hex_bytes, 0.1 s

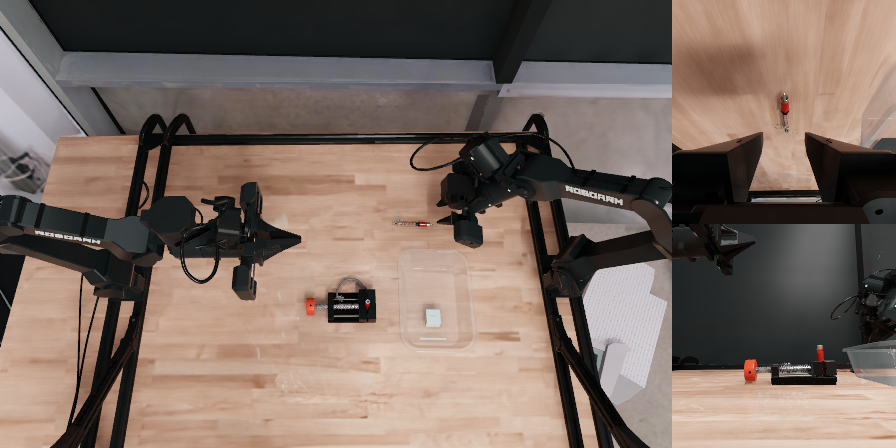R 227 942 451, -56 83 5, -8 0 -100, 37. Camera 1012, 0 91 41, 100 0 0

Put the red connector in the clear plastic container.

7FC7FF8147FD84080289E
